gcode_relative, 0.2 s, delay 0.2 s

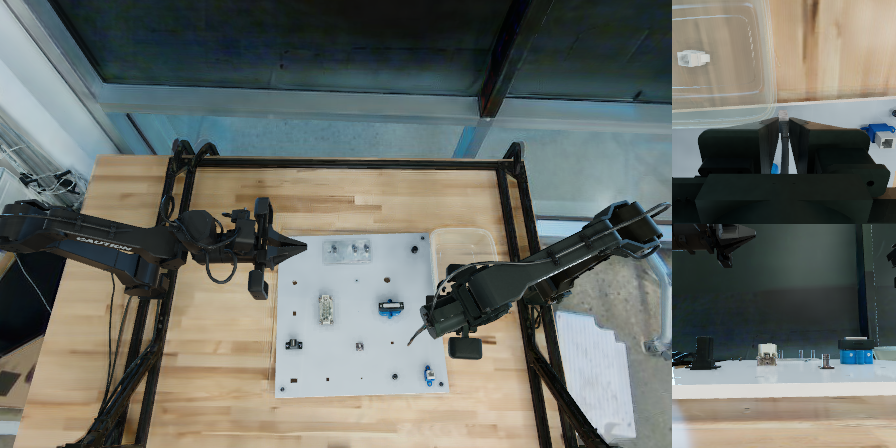R 220 81 112, 1 -7 -100, 4 100 -7, 8. Camera 474 303 1049, 1 -42 -91, -100 -2 0

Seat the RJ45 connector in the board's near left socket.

G91 G1 X10.8 Y24.8 Z-0.6 A-1.0 B-0.5 C1.5 S0.0
